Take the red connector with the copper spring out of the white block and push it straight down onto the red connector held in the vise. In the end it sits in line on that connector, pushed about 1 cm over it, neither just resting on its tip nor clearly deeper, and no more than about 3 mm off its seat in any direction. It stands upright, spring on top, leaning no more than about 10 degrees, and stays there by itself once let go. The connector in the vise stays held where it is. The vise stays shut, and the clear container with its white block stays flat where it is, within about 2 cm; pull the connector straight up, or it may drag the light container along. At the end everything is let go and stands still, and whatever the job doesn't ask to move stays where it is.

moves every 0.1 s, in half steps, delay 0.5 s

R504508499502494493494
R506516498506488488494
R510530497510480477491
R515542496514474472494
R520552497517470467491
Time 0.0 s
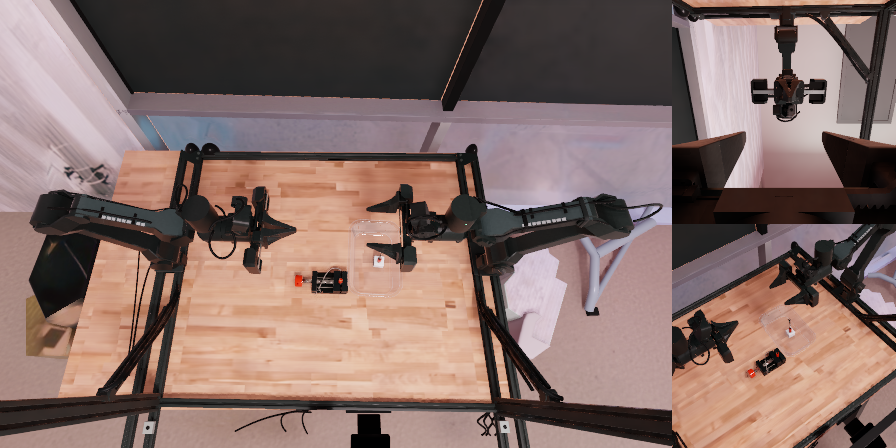C566 R523683330400507503497498400080

R522558496518468464494
R522558496517468462491
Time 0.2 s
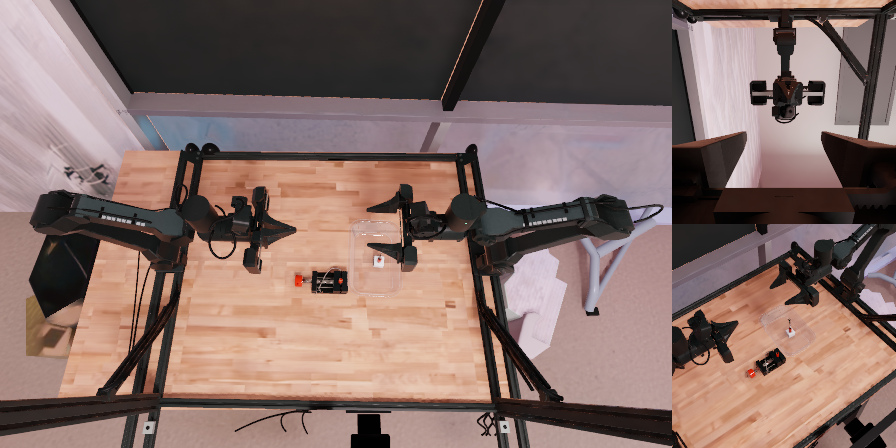C566 R523685330401511499501499400075

R522560496517468462494
R520562497518468464491
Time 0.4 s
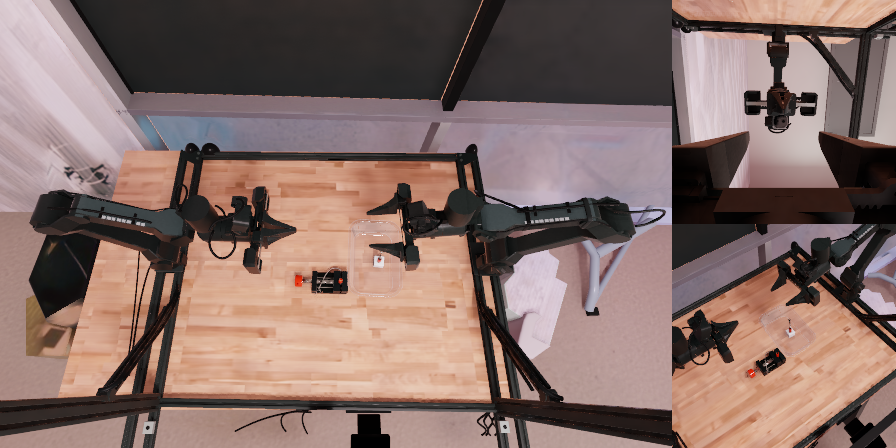C566 R524688329402518493507502400071

R520562497518468464493
R518560497515468463491
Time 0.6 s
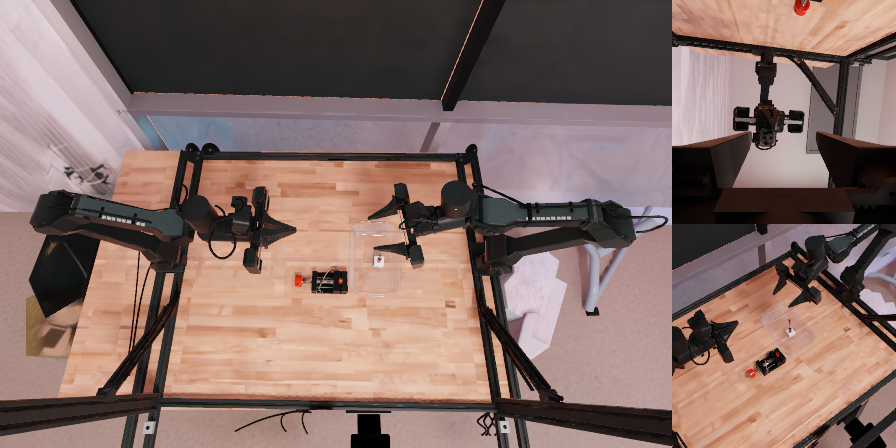C566 R527693329406530484519506402066

R518560497515468463494
R514556499518468464491
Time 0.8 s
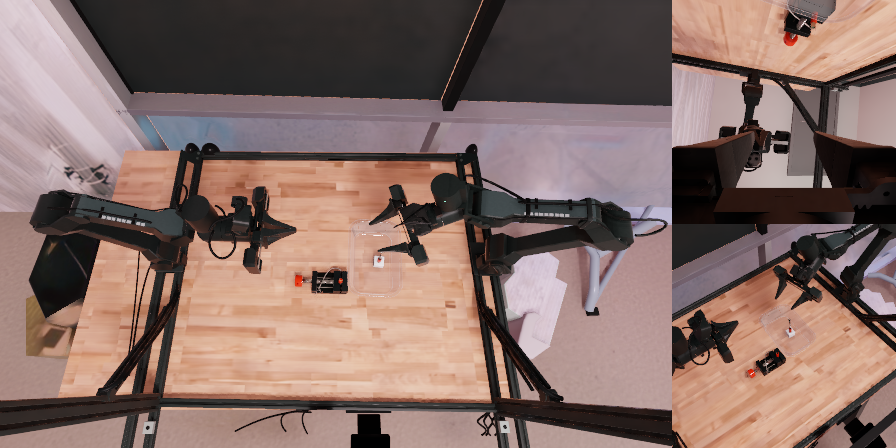C566 R529699329413543476530509405061

R510550500518468464493
R506538501514472469500
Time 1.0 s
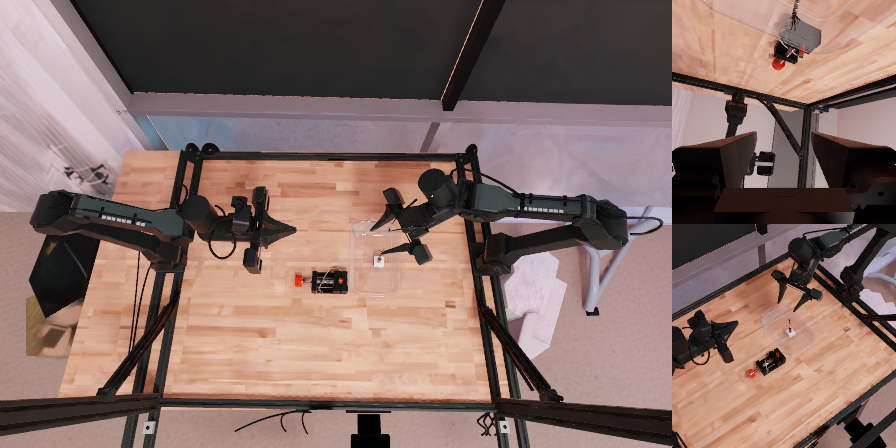C566 R531705328422555469542510410056

R506530501511478474500
R503520500508486484500
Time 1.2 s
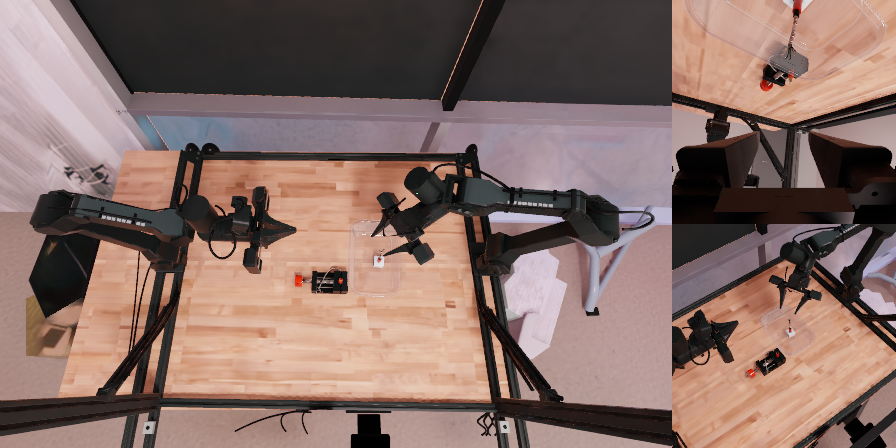C566 R534712328437568463556507417049

R503512500506492491500
R500506500504496495500
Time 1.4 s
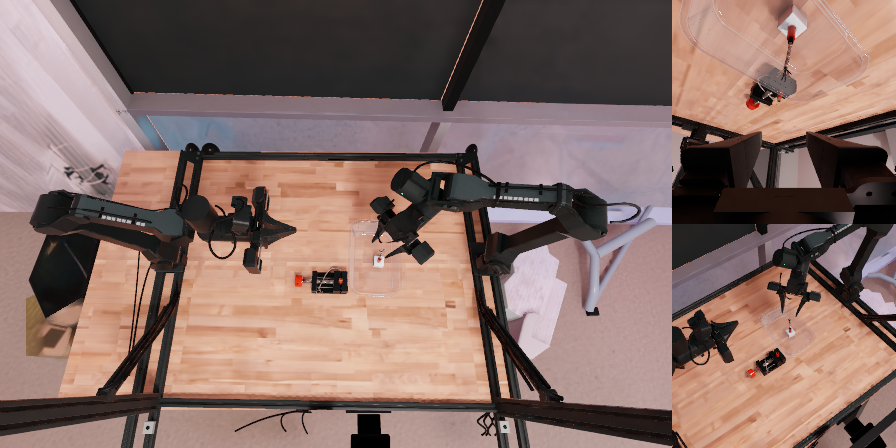C566 R535716328447576462564506423045

hold
hold
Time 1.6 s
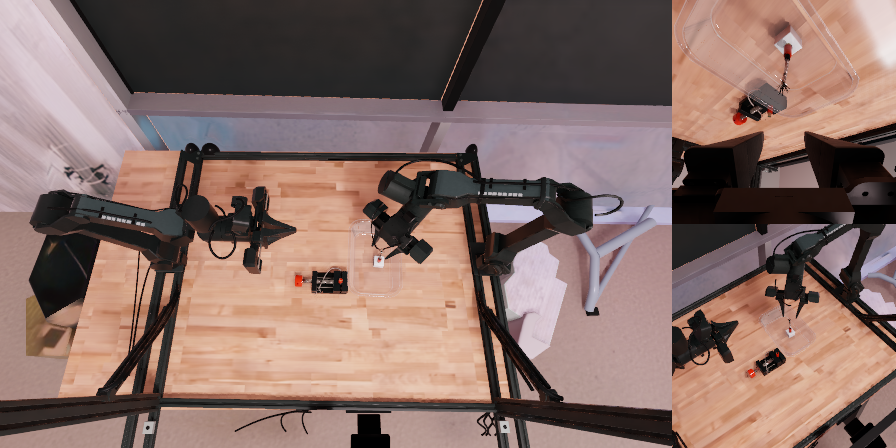C566 R535720328461583461572501431043

hold
hold
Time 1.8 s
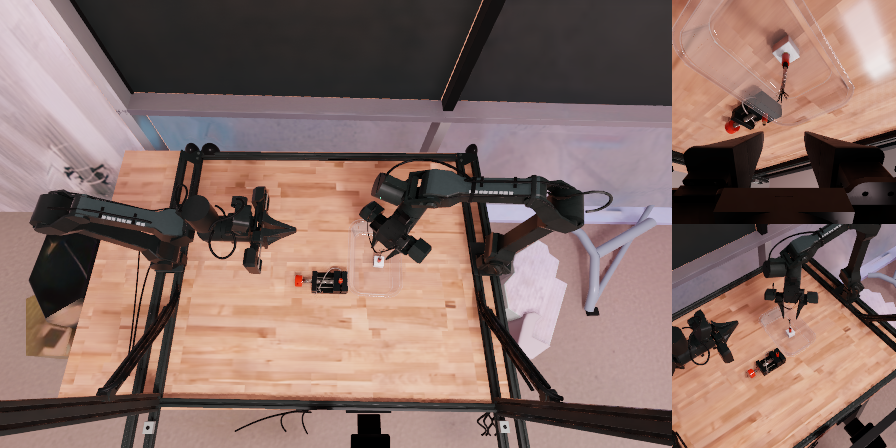C566 R535721328465585461575500433043

R501512502
R501524502
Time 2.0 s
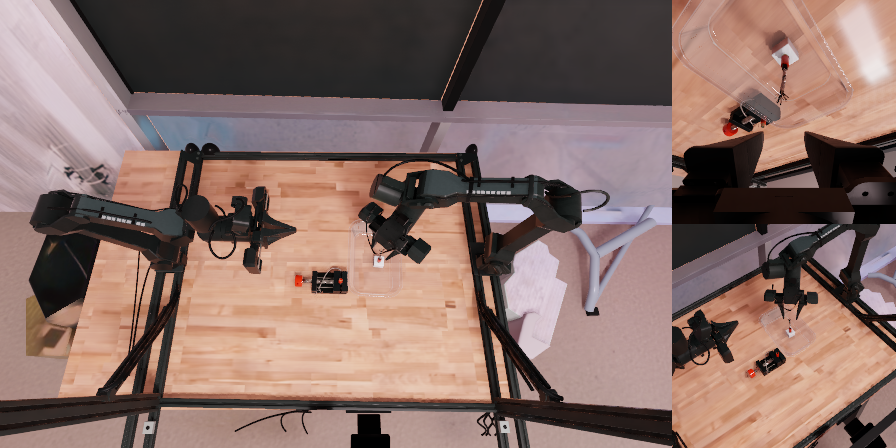C566 R535721328466586462575500434043

R502542503
R502554503
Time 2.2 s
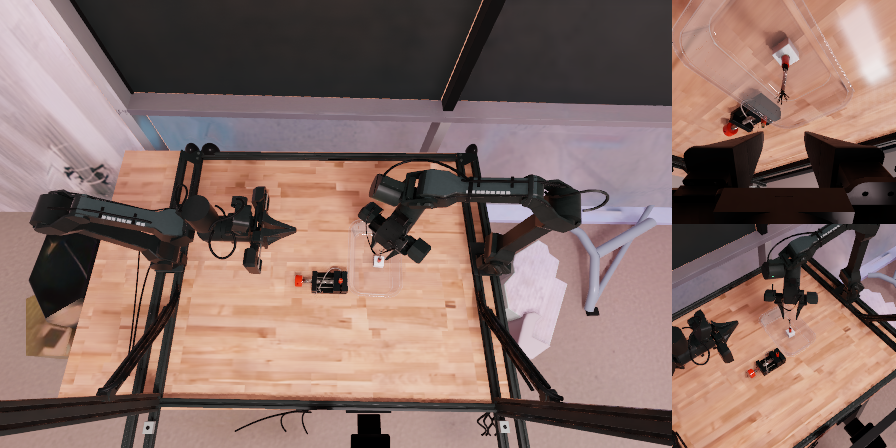C566 R535721328466586462575500434043

R501562502
R502564499
R502554499500500500487
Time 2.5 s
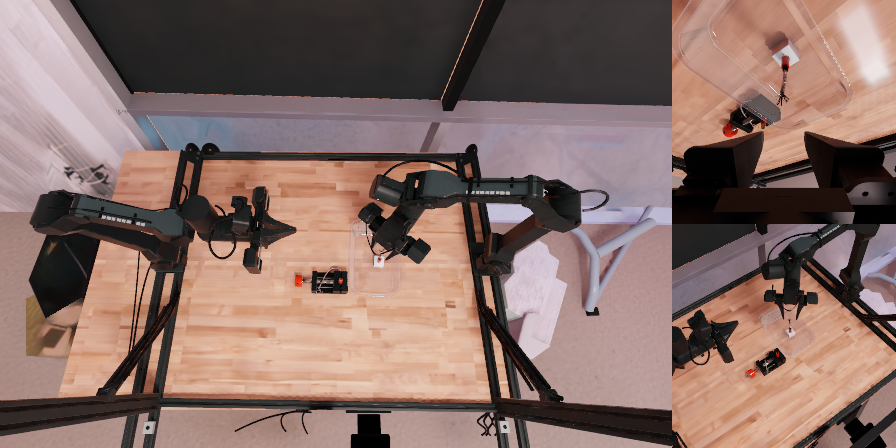C566 R535723328466586462575500434043

R502546499500500500487
R500532500500500500485
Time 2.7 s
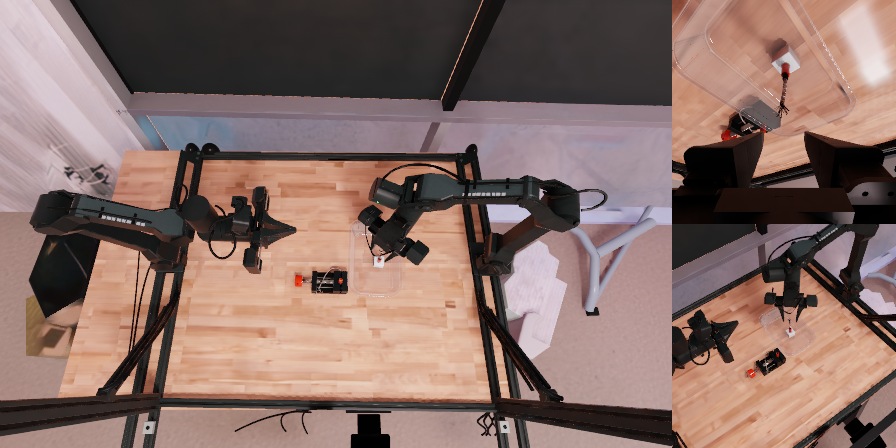C566 R536729329466586462575500434043

R500522500500500500492
R500510500
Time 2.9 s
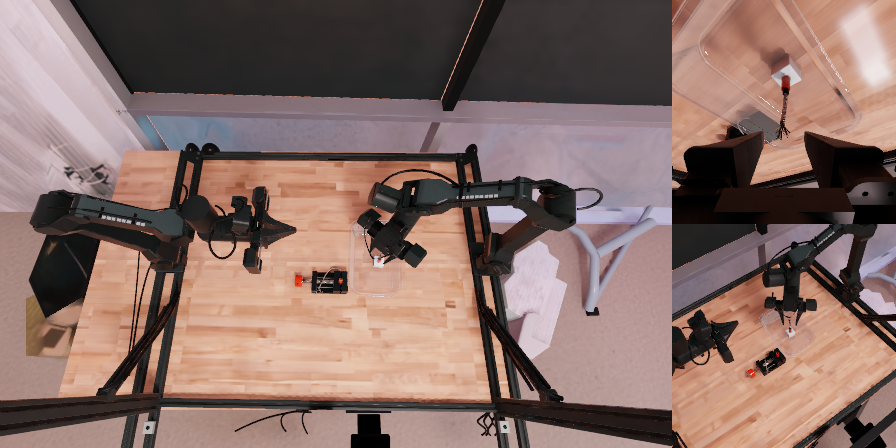C566 R536735329466586462575500434043

R500504500
hold
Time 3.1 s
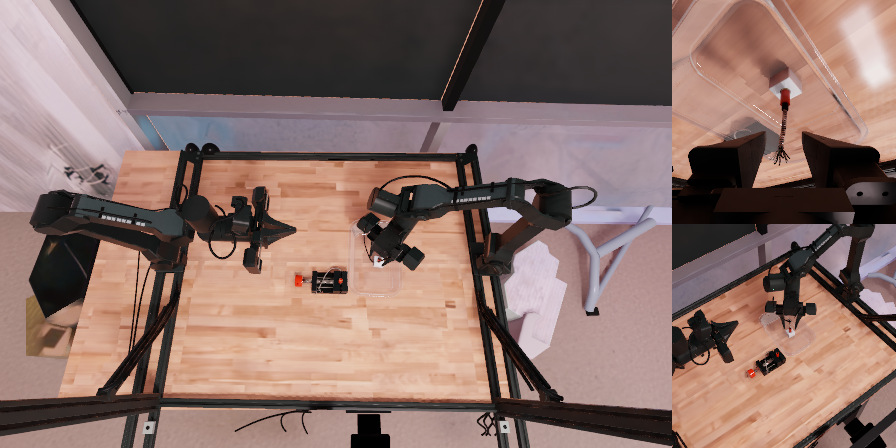C566 R536739329466586462575500434034

hold
R504504502
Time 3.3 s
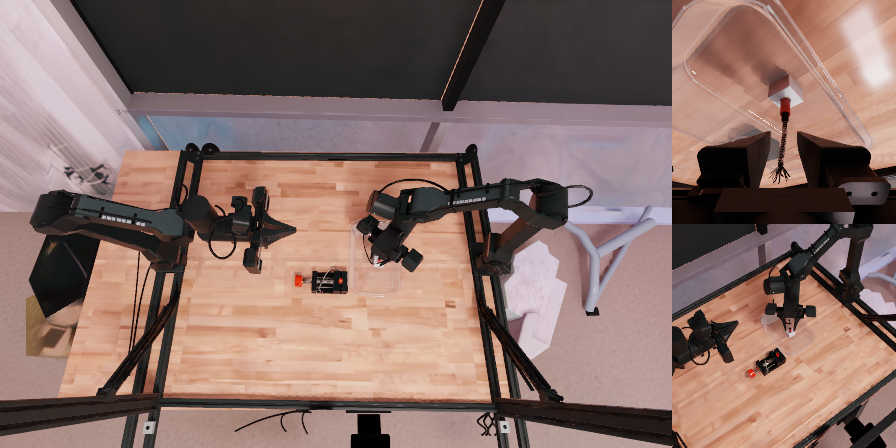C566 R536742329466586462575500434023

R506508501
R505508504
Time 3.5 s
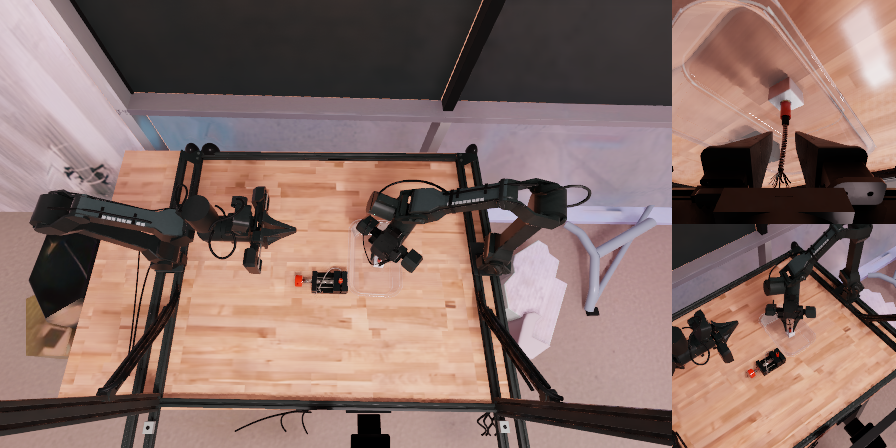C566 R536742329466586462575500434023

R504510505
R504510505
R505510504
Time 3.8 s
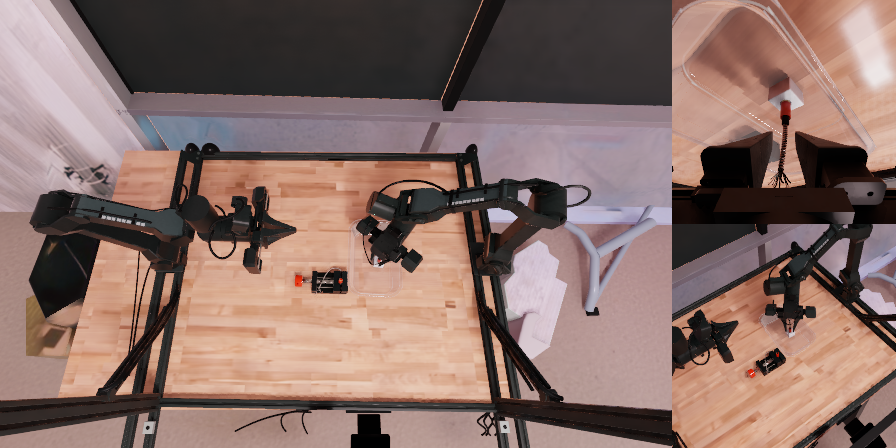C566 R536742329466586462575500434023

R505508504
R505510504
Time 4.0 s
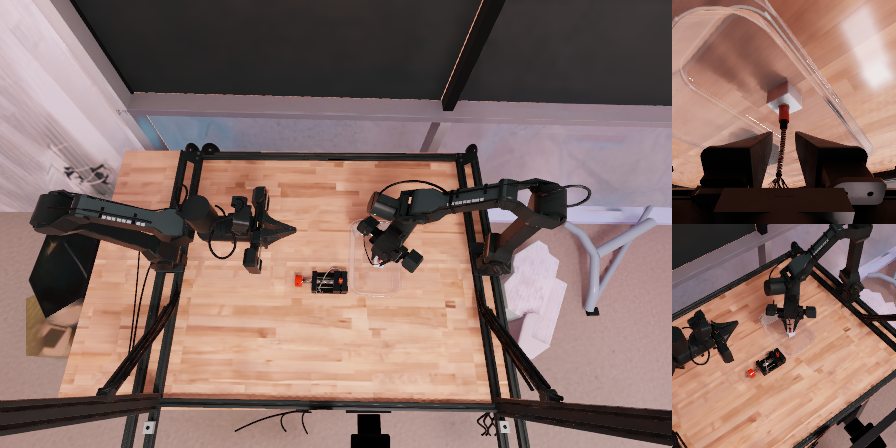C566 R537743329466586462575500434023

R504510505
R504510505
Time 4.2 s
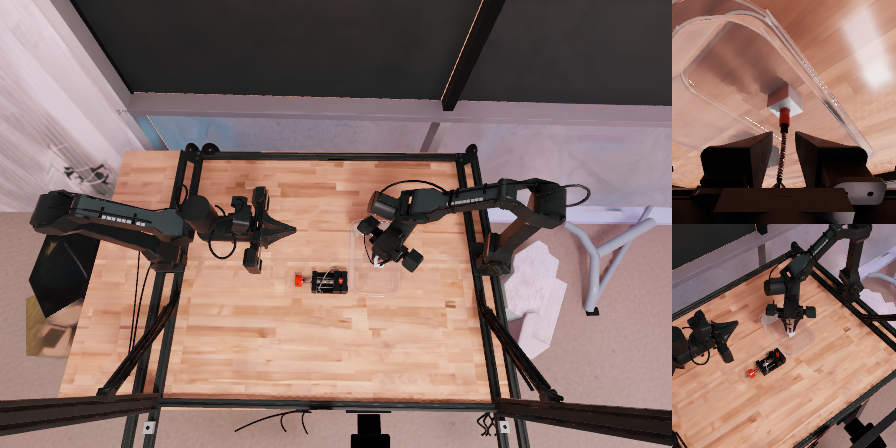C566 R537744330466586462575500434023

R504510505
R505510504
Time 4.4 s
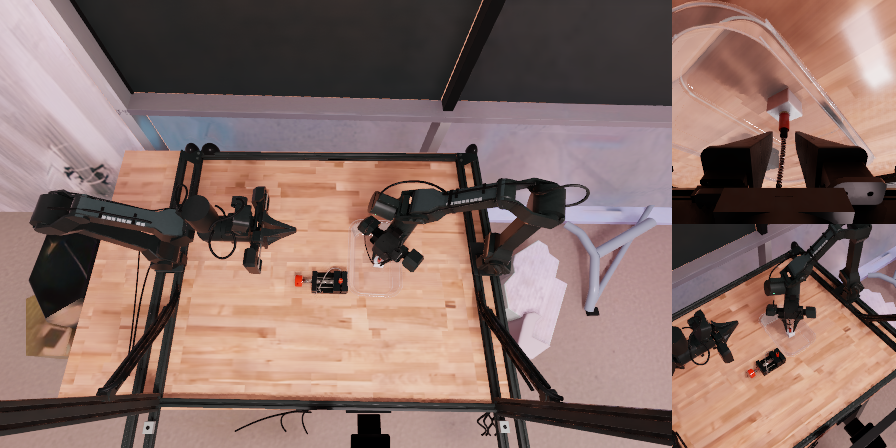C566 R537745330466586462575500434023

R504508505
R504508505
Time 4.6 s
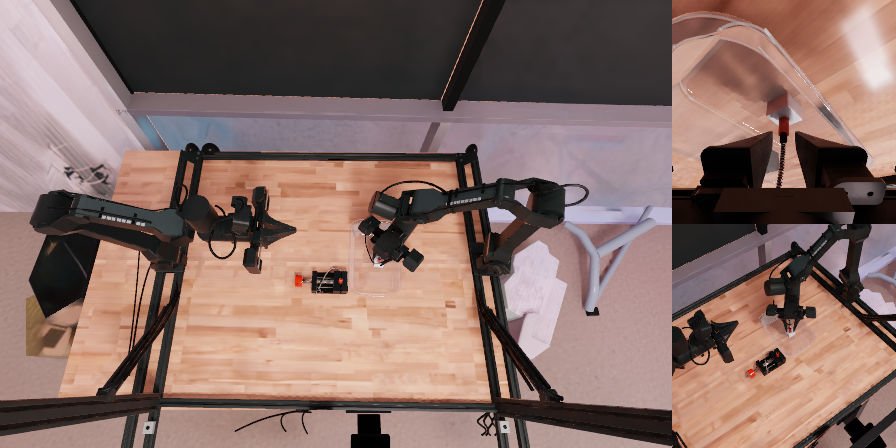C566 R538746330466586462575500434023

R504510505
R505510504
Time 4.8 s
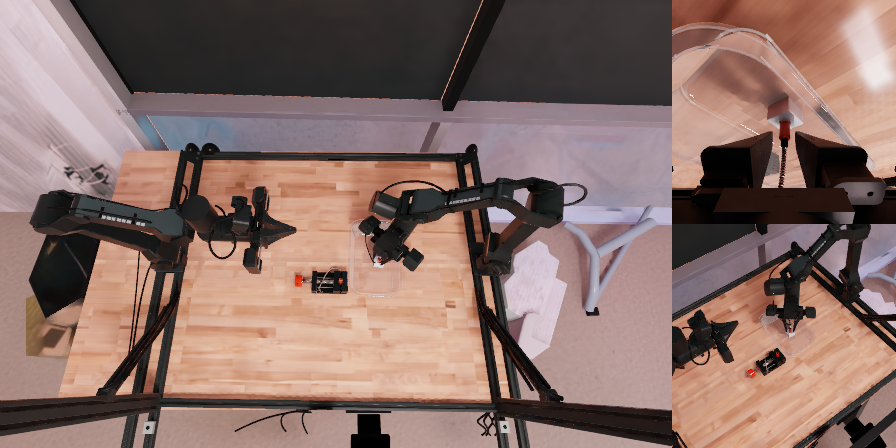C566 R538747331466586462575500434023

R500500500
hold
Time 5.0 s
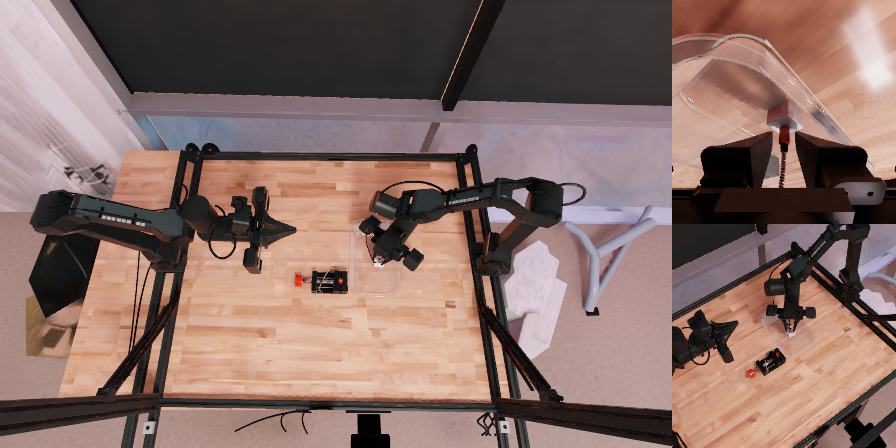C566 R539748332466586462575500434023

hold
hold
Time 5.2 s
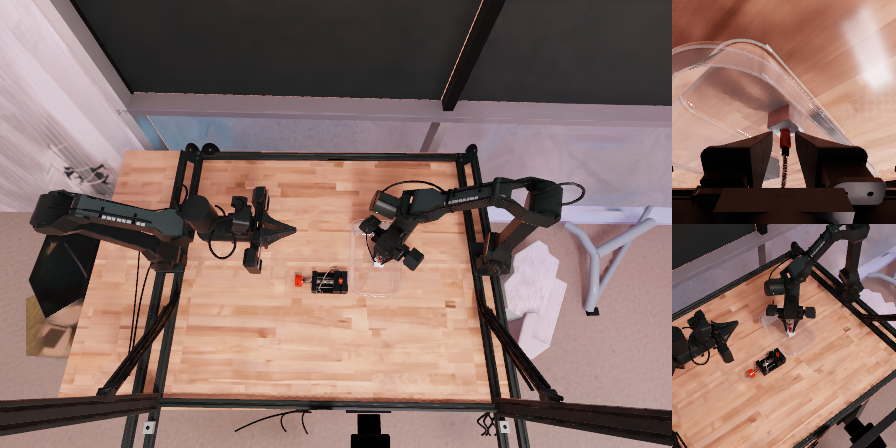C566 R539748332466586462575500434023

R500502500498500501478
R500502500500500500478
